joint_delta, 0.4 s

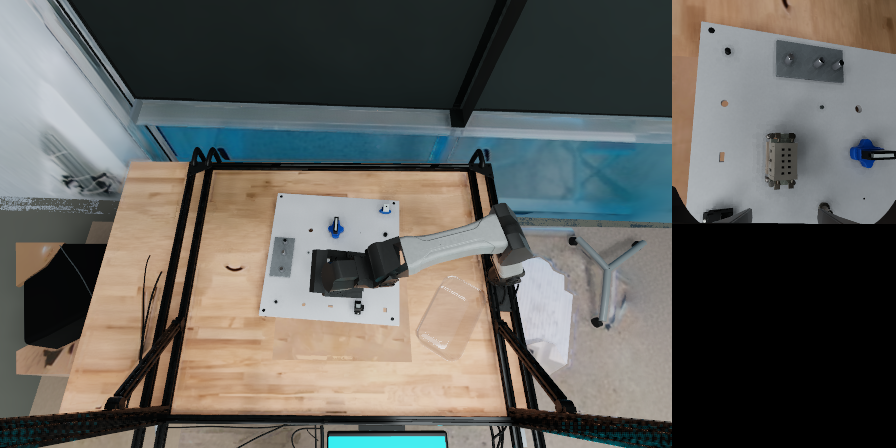R joints 12 115 103 -55 20 7, 438 40 138, 44 -26 -86, -5 -96 26, 56. Camera 466 309 1032, 0 -42 -91, -100 -2 0

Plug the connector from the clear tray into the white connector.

R500490501496504504501
